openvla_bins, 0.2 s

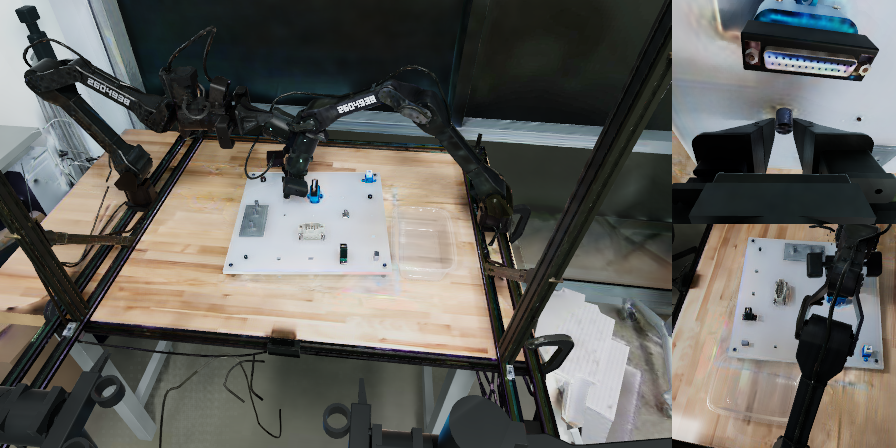R -133 -85 1139, -37 72 59, 11 67 -74, 16. Camera 760, 0 -73 -68

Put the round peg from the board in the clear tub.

128 125 125 128 128 128 0
